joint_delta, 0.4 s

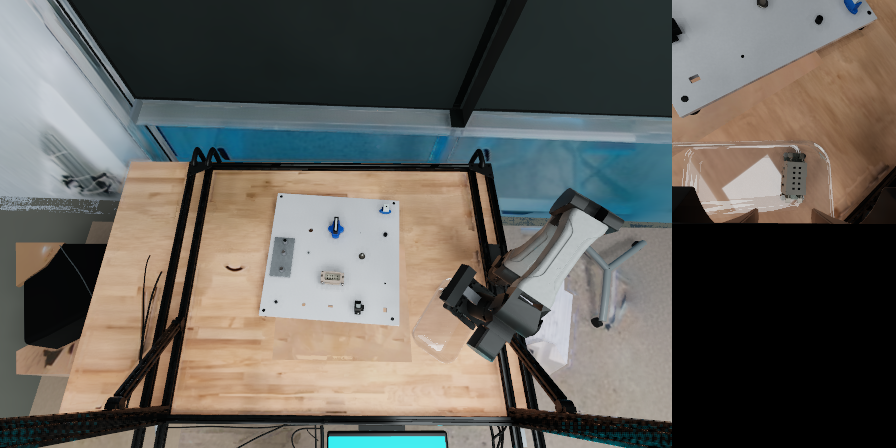R joints 52 79 60 -82 31 88, 146 106 121, 32 -44 -84, -58 -79 20, 45. Camera 466 309 1032, 0 -42 -91, -100 -2 0

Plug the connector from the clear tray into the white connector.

R500514484478489505501
